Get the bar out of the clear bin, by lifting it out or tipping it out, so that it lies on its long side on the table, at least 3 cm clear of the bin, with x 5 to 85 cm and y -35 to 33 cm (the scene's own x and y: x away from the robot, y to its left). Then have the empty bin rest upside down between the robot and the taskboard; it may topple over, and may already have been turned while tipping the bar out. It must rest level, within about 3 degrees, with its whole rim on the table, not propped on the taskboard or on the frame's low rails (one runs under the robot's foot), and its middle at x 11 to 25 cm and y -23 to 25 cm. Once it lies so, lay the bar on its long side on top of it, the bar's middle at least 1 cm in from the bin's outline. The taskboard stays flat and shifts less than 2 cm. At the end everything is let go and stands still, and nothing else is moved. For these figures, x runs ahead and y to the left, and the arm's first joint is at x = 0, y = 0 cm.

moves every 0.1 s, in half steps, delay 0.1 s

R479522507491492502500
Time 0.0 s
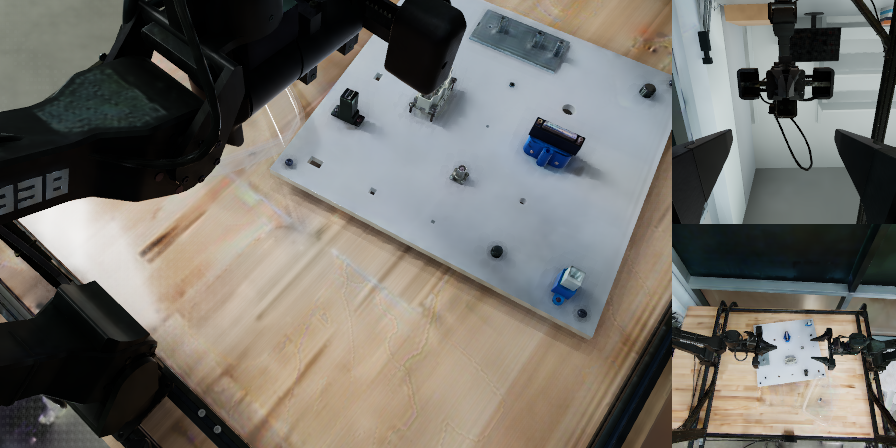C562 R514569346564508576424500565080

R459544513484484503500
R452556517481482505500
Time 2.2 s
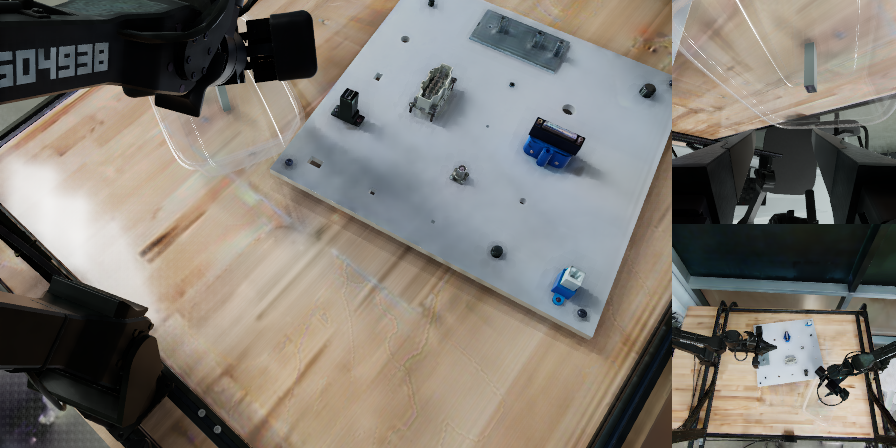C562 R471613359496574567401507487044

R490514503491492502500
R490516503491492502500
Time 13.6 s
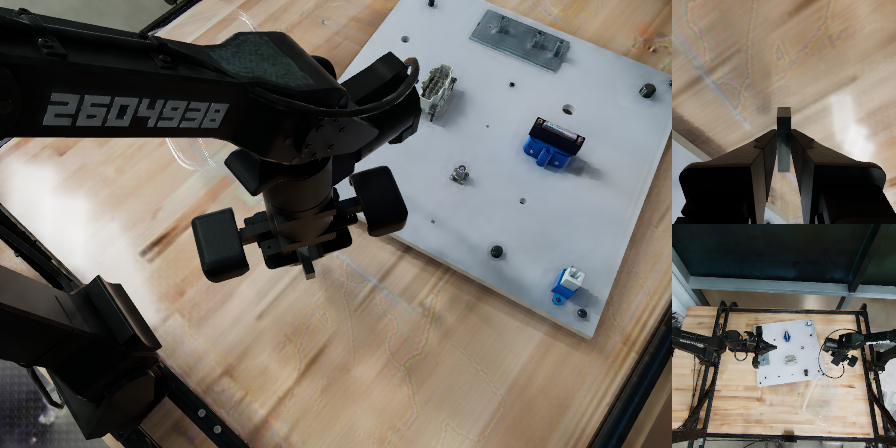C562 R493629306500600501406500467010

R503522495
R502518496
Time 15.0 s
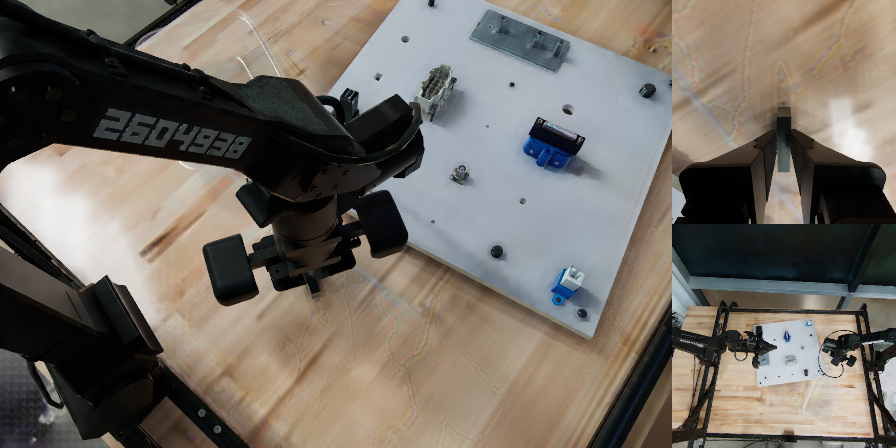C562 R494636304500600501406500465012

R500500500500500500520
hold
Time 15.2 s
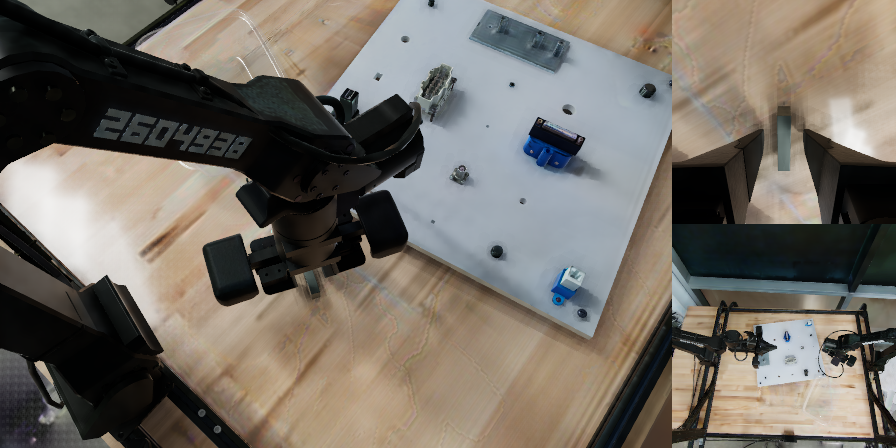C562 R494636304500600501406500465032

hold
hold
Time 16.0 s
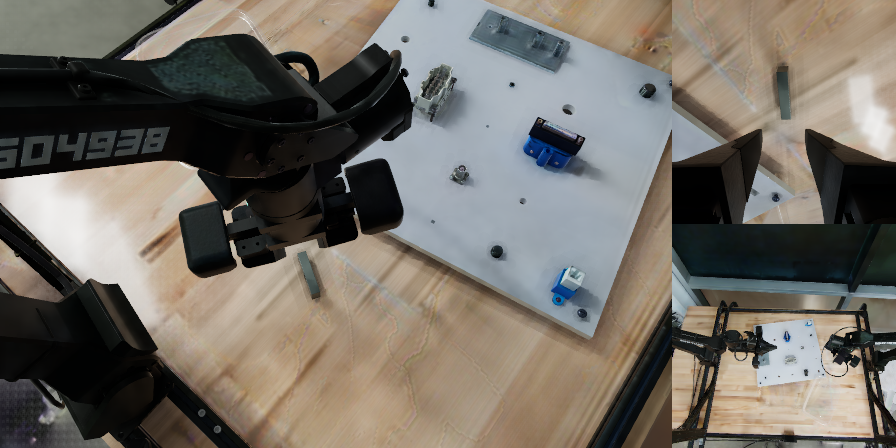C562 R491622309506599515404510473033

R461468566526490497500
R461480563523490499500
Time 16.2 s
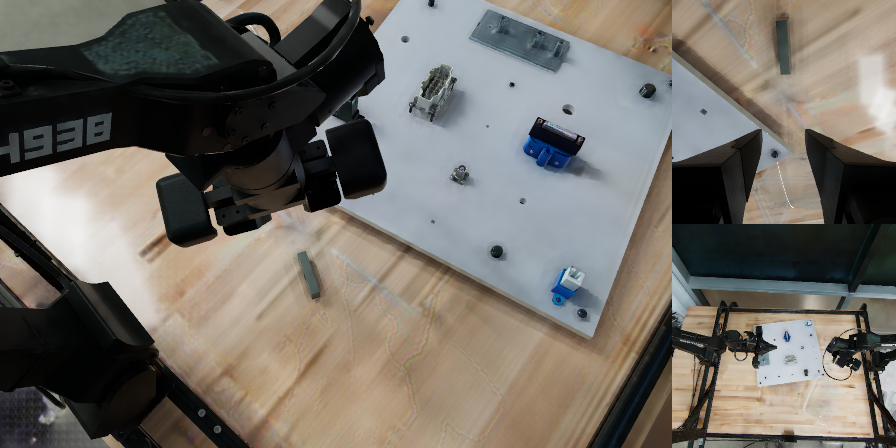C562 R488617316507596526405514472033

R459486560523488502500
R453496559522486505500
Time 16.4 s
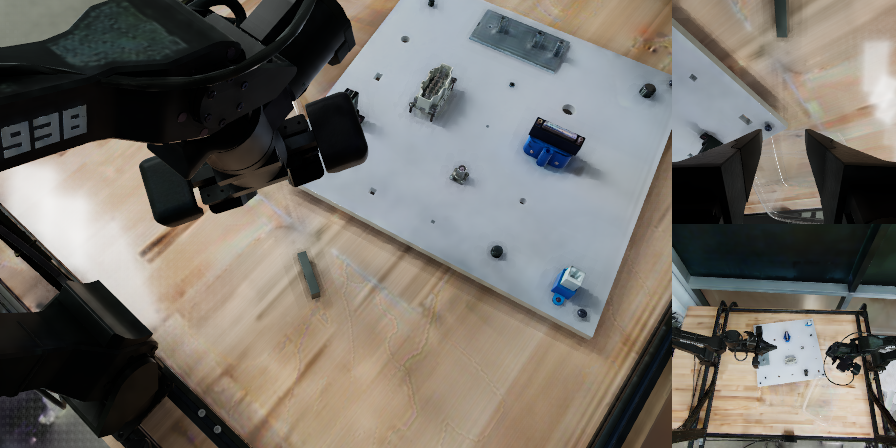C562 R484615323506594533406517469033

R452500558522486505500
R449502555521488506500
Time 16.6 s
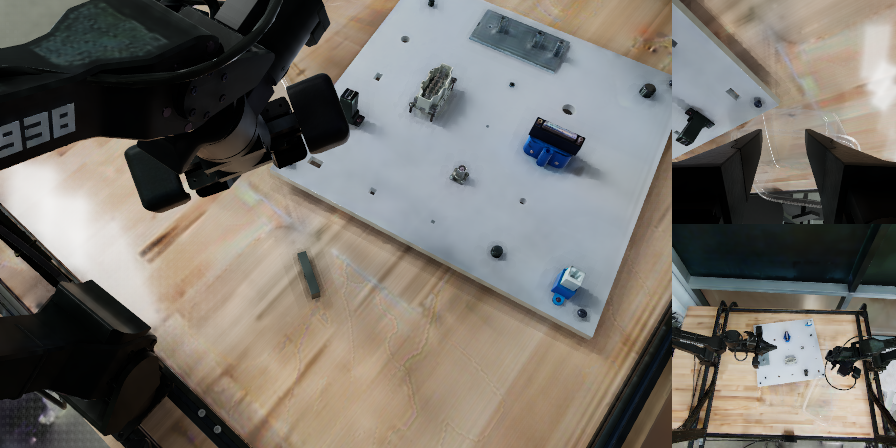C562 R479615328503591540408518466033

R444504551522488508500
R446504547522488511500
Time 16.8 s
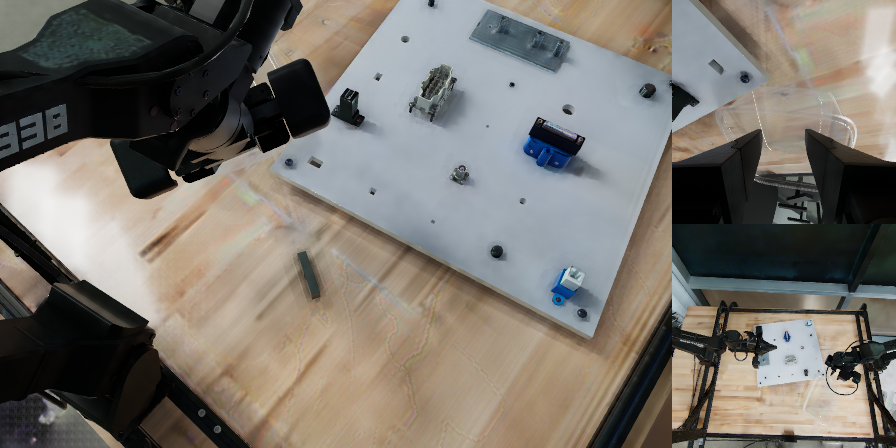C562 R474615334499588547409519464033

R443504541521490513500
R447502533519492513500
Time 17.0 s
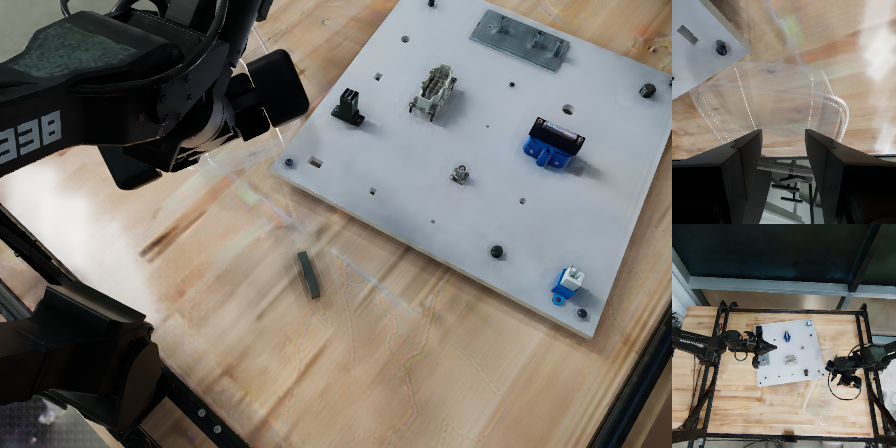C562 R469616338494584554410518461033

R452502527517492512500
R466502518512494508500
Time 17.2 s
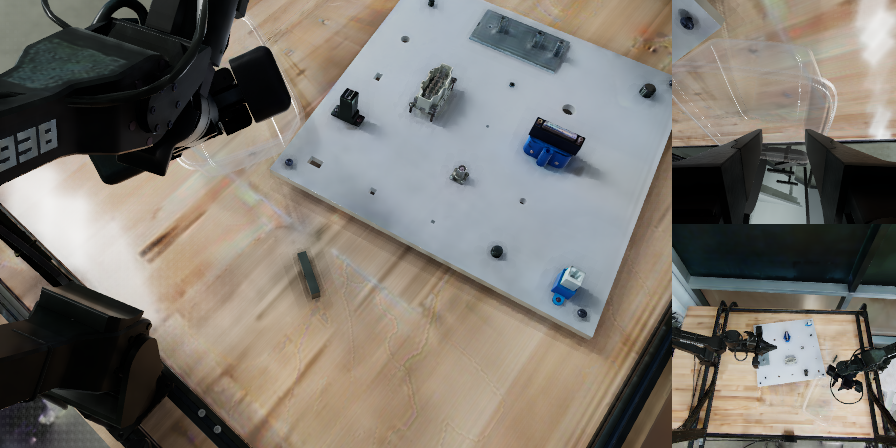C562 R464616341489580558410516460033

R472504510510496510500
R474502506509498508500
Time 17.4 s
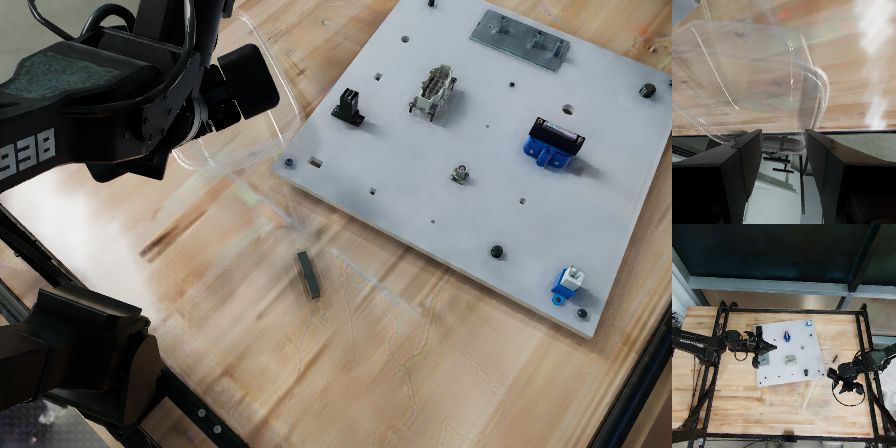C562 R461616343485578561410516459033

R477504503508498509500
R481502505506498508500
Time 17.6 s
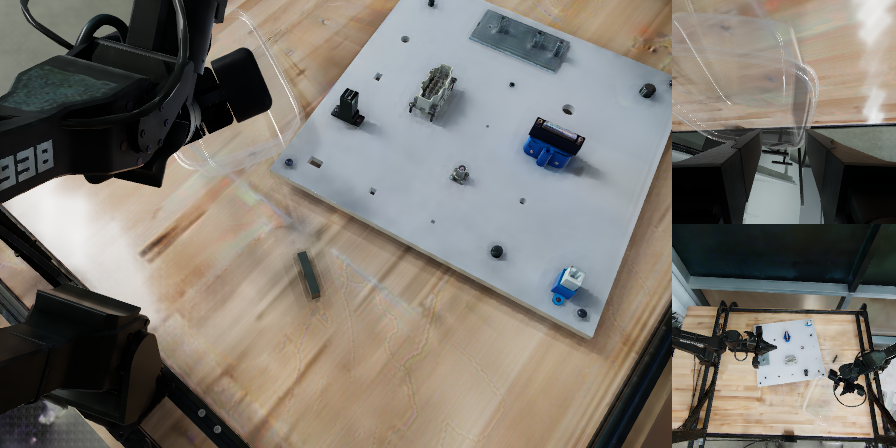C562 R458617344483575564410514459033

R484502503505500506500
R486502501505500503500
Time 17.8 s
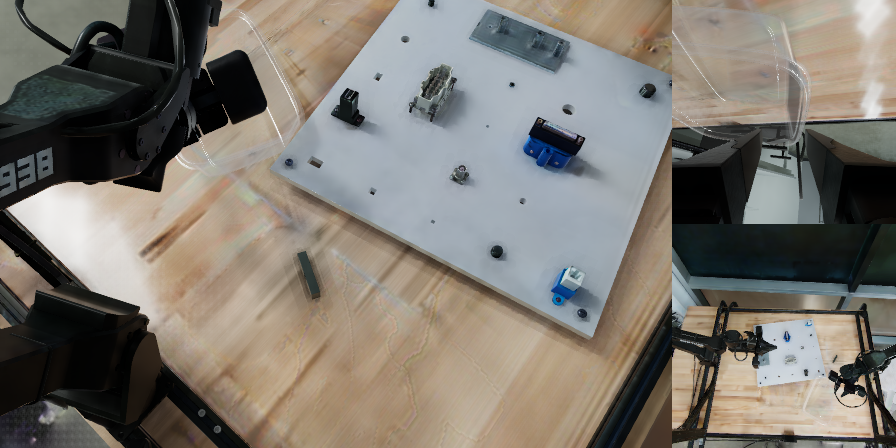C562 R456617344481573565410513458033

R488502502504498505500
R490502503504498505500
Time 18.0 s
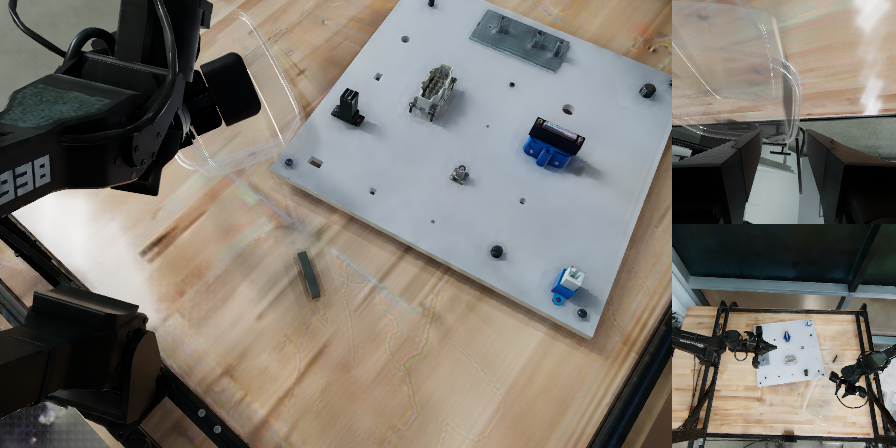C562 R455617344480572566410513459033

R490500503504500505500
R493502501
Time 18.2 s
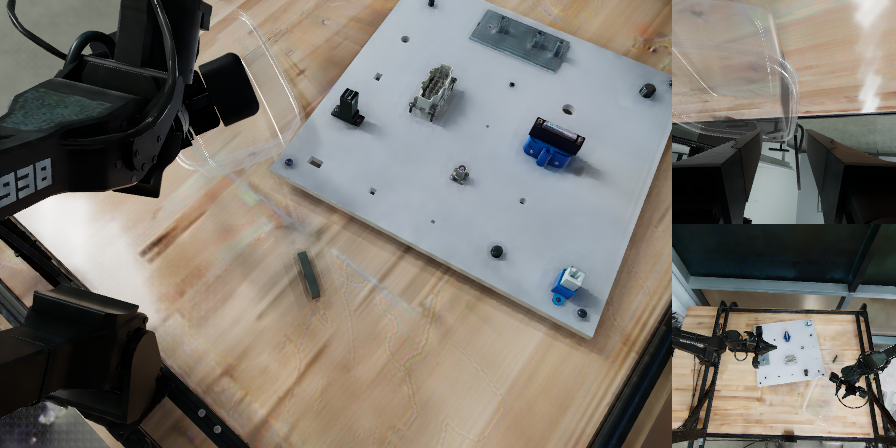C562 R454617344478571567410512458033

hold
hold
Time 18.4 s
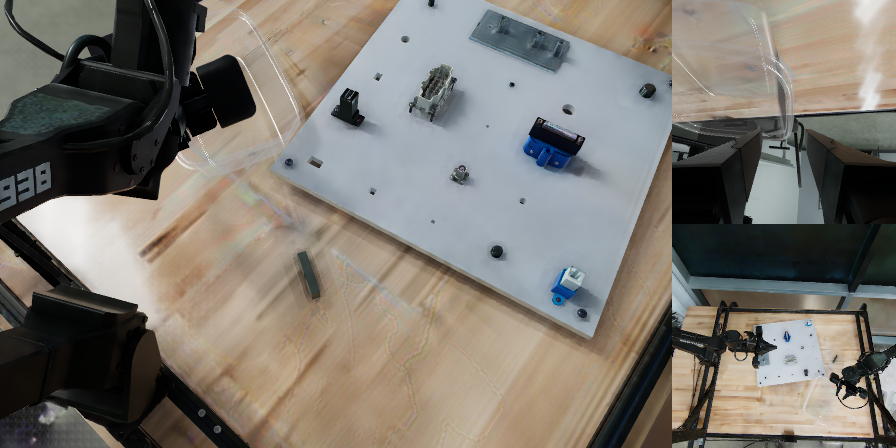C562 R453618345478570567410511458033

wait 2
R498516501
R498530504500498500500
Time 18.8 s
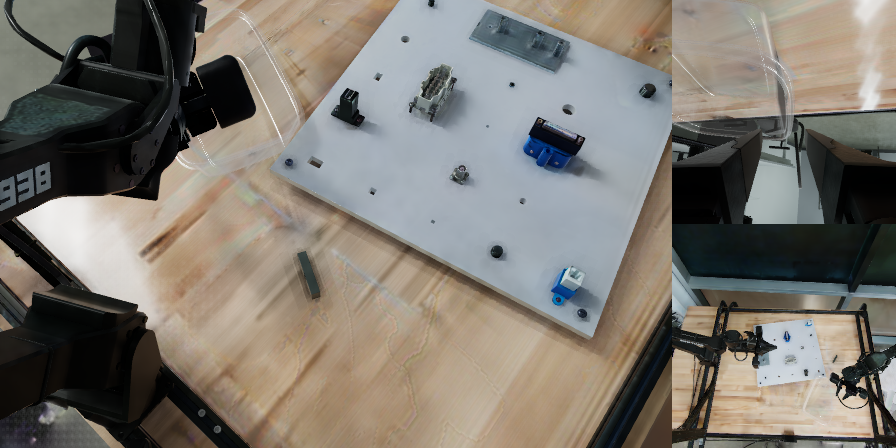C562 R453618345478570567410511458033

R498534504
R498526504
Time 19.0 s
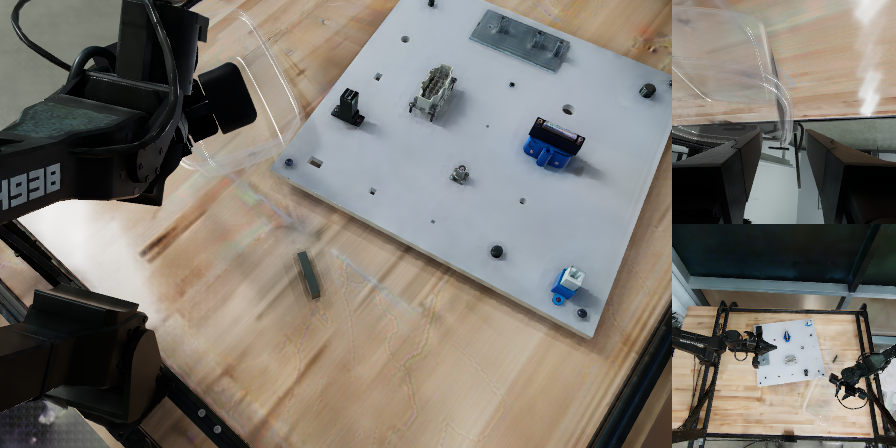C562 R453621345477570568410511458033

R498522501
R500516503
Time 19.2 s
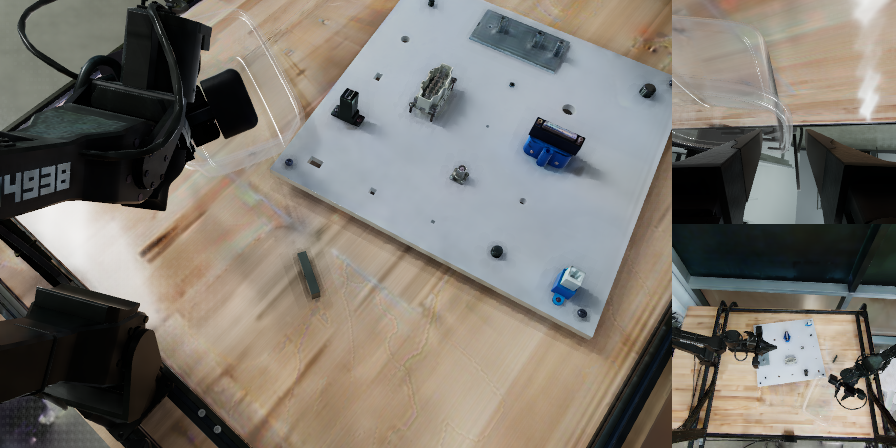C562 R453623345477570568410511458033

R501514502
R501512502
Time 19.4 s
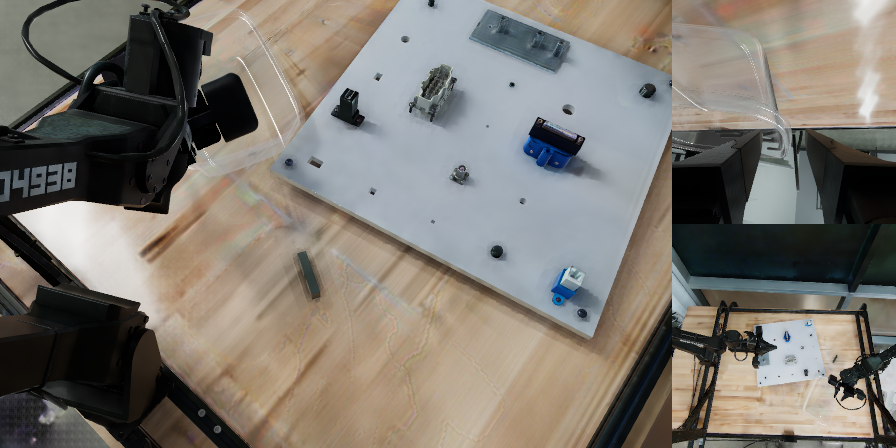C562 R453625345477570568410511458033

R500512500
R500512500
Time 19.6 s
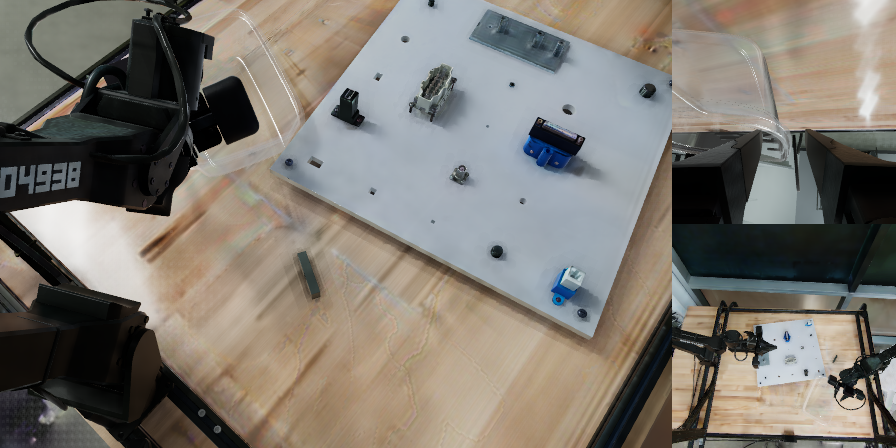C562 R453626345477570567410511458033

R500512500
R500508500
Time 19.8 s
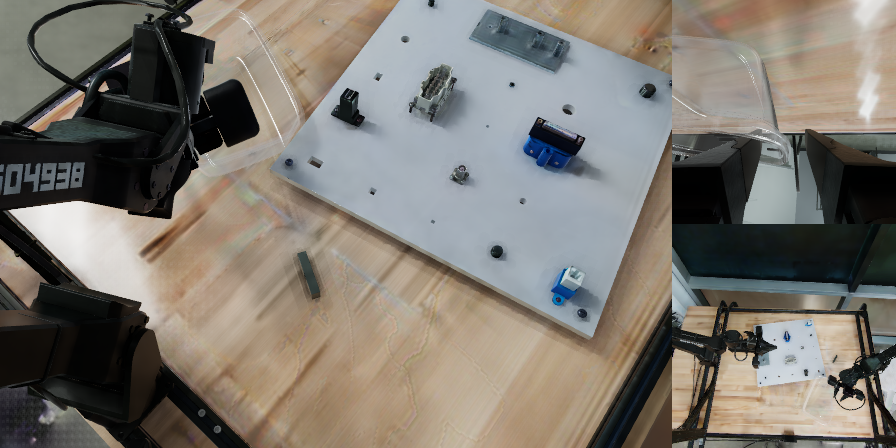C562 R453627345477570567410511458033

hold
hold
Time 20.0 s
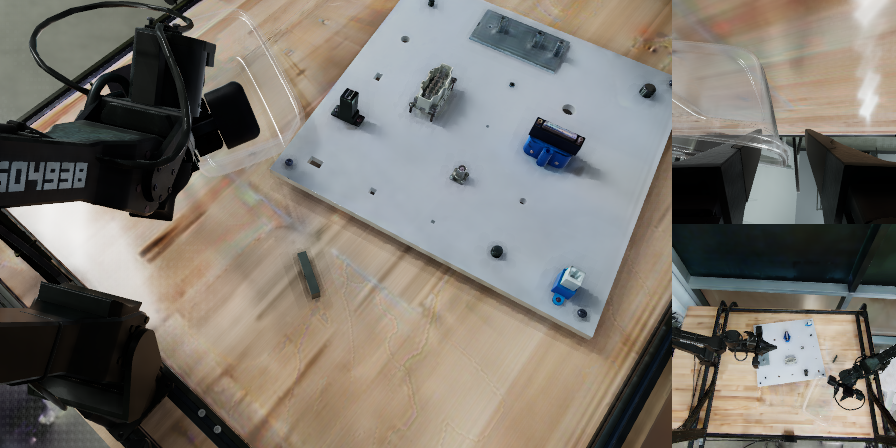C562 R453628345477570568410511458033

hold
R500500500502500499466
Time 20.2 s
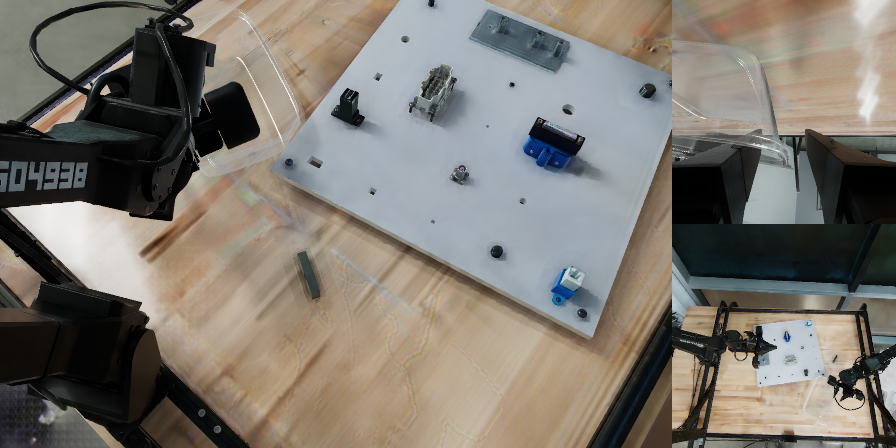C562 R453628345477570567410511458033

R500500500502500499466
R500500500500500500479
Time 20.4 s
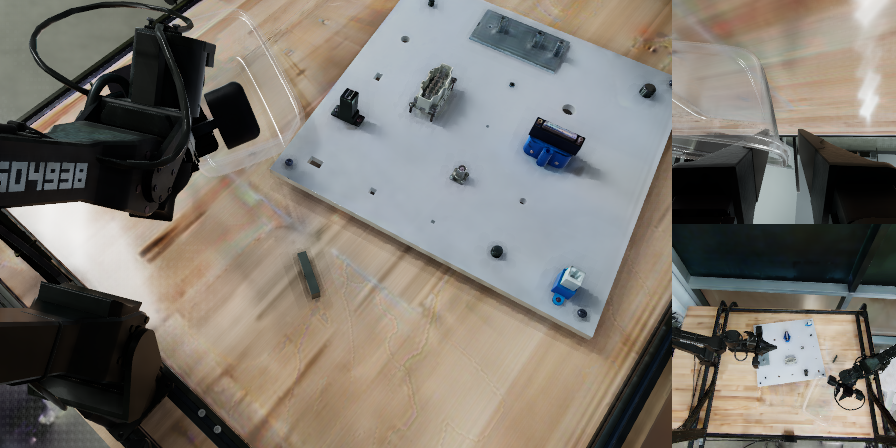C562 R453628346477570568410512458016

R500502500498500501490
R500500500500500500490
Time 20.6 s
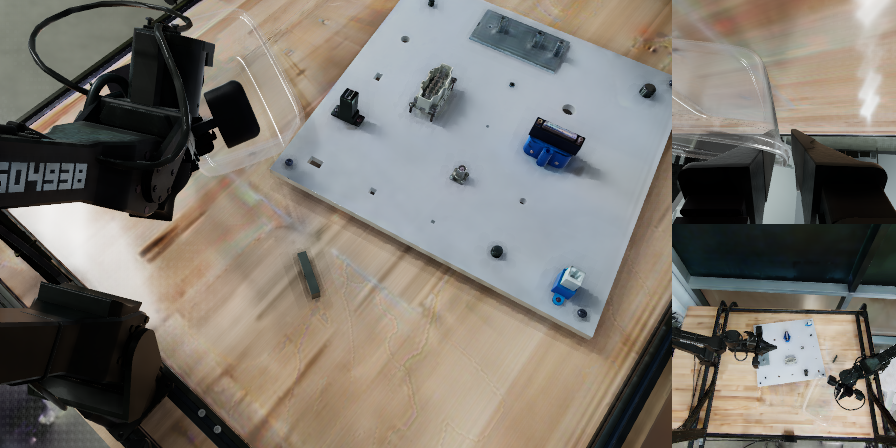C562 R453628346477570568410512458011

R499500498500498500490
R496468498497498503490
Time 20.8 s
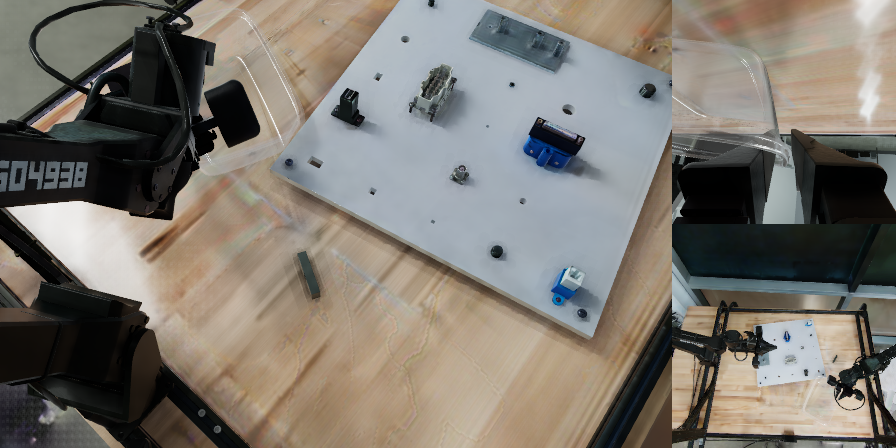C562 R453628346477570568410512458011

R493432501497500505490
R490406500489502515491
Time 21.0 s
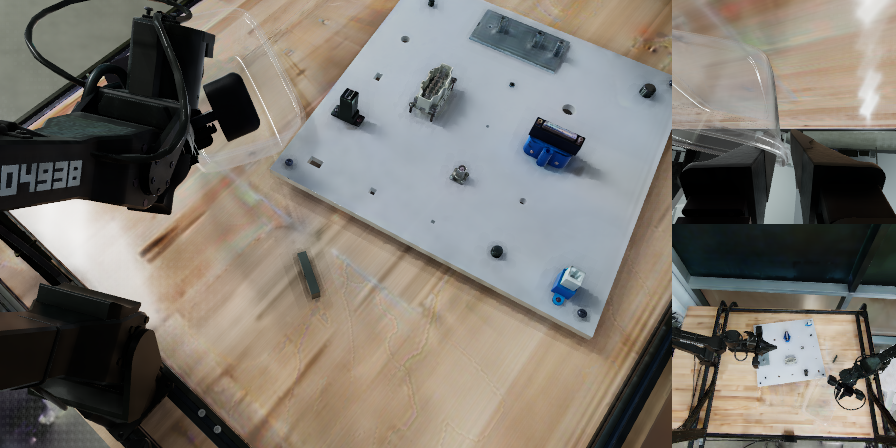C562 R453624346477570567410511457009

R490398500482506522493
R494402505479510528494
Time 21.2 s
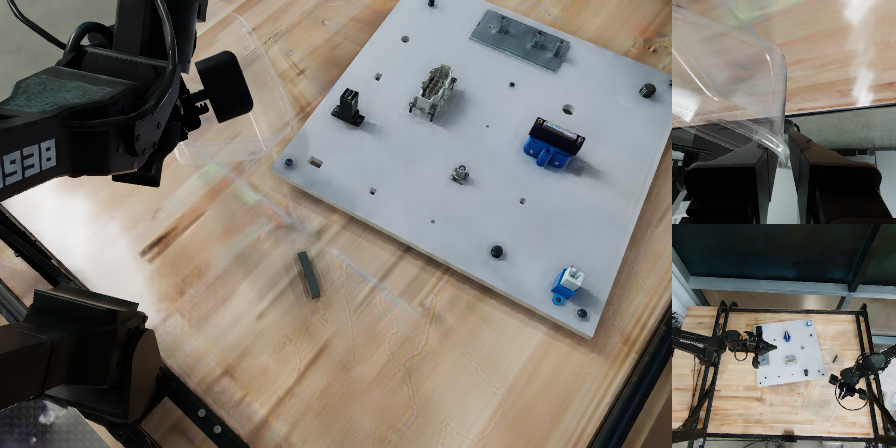C562 R452615346473572564409503458006

R495418504477512529494
R497436503477512529494
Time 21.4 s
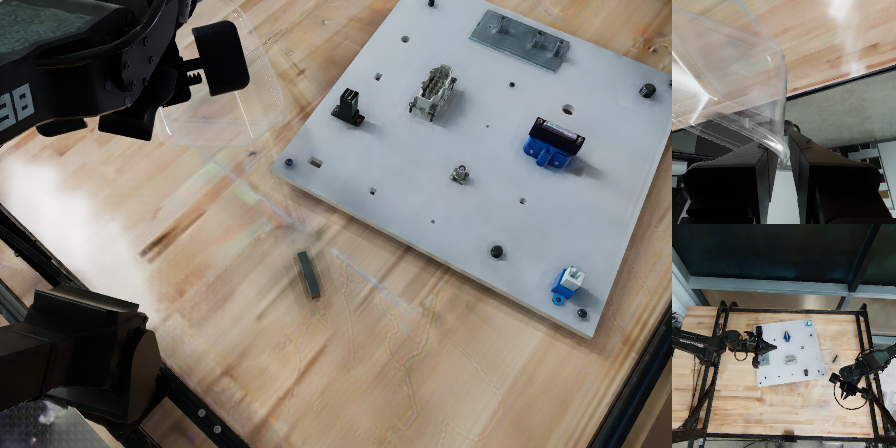C562 R451606346468574559408491462006

R498444501477512529494
R500454503477514529494
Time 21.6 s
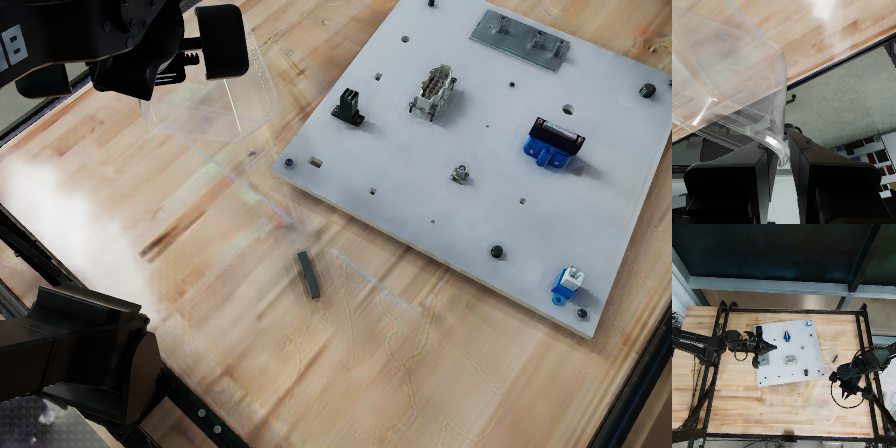C562 R451600347463575554408479467006

R500458503479516528494
R501464502479516528494
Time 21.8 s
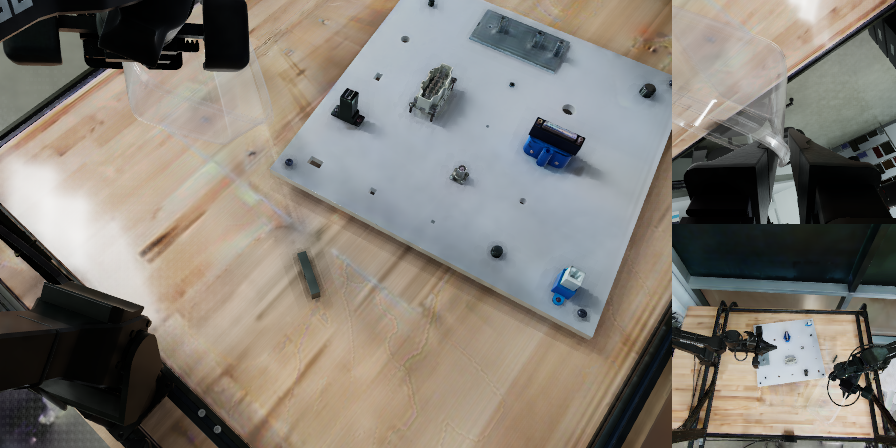C562 R451595347458576550409467474006

R501468502477516529494
R500472503477516529494
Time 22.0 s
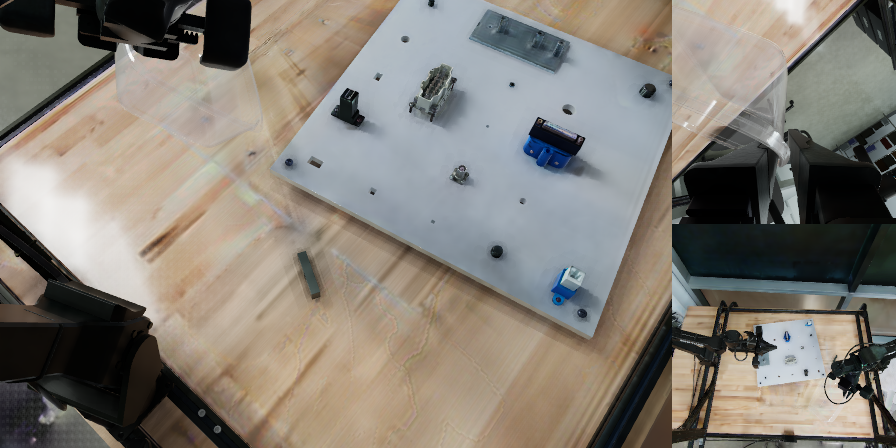C562 R451592347454575547412456483006

R501474502479516528494
R501478502479516528494
